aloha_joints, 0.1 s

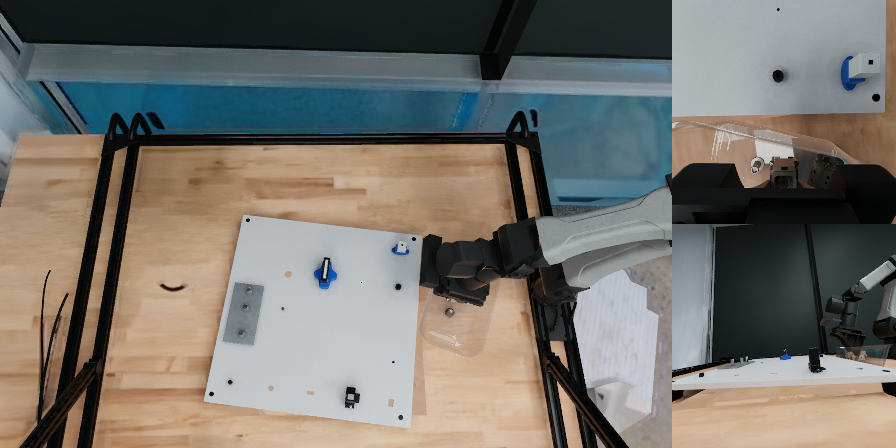R joints 3 65 33 -41 3 11, 179 9 37, 30 -4 -95, -15 -99 -1, 30. Camera 450 313 1056, -2 -41 -91, -100 1 2
[0.046, 1.135, 0.574, -0.707, 0.047, 0.196, 0.41]

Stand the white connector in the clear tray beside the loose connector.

[0.060, 1.118, 0.557, -0.665, 0.074, 0.212, 0.26]
